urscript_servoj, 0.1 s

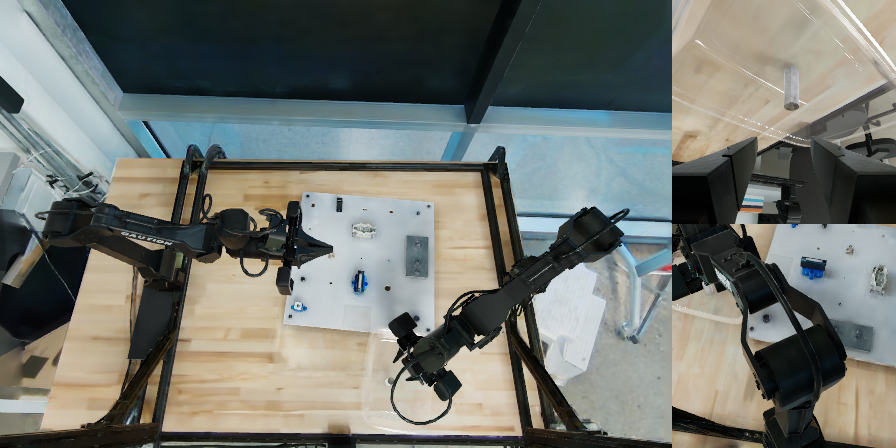R joints 35 89 54 -19 1 -1, 323 223 109, 49 32 -81, -57 82 -2, 41. Camera 476 298 1039, 0 -42 -91, -100 -1 0
servoj([0.6136, 1.5567, 0.9448, -0.3275, 0.0228, -0.0136])
rq_move(125)

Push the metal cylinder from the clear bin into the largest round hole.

servoj([0.6316, 1.6513, 0.9310, -0.2328, 0.0146, -0.0072])
rq_move(128)
